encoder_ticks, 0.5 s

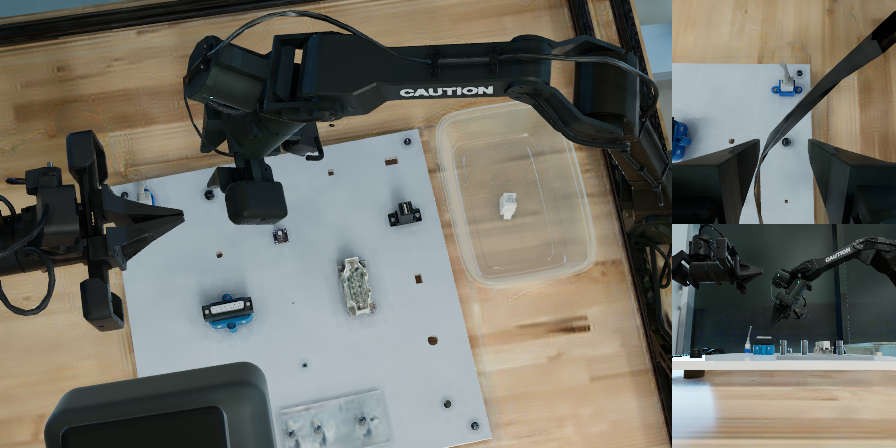R joints -15 116 98 -39 -10 165, 511 -101 139, 56 3 -83, 6 -100 0, 39. Camera 432 325 1271, -4 -29 -96, -99 14 0
1883,3372,3163,1606,1933,3922,39

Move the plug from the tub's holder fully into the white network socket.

done
